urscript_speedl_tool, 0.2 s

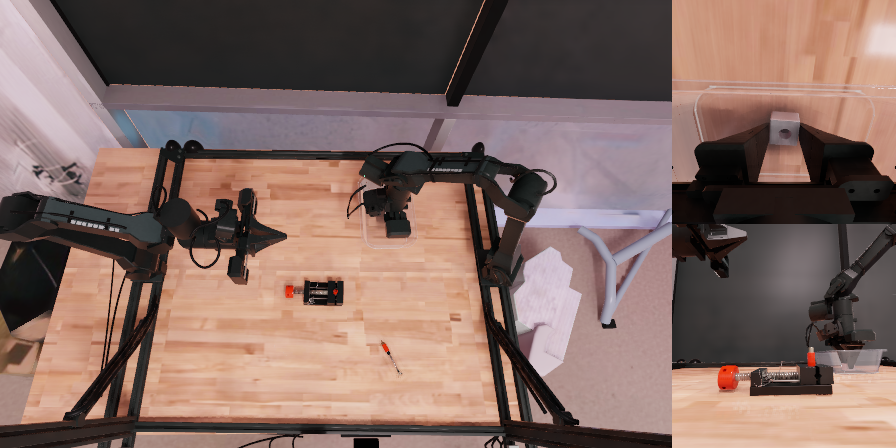R 199 998 475, 2 100 0, 6 0 -100, 30. Camera 1017, 4 91 41, 100 -5 0

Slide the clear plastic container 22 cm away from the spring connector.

speedl(in_tool([0.000, 0.000, 0.000, -0.05, -0.04, 0.01]), a=5)
rq_move(112)
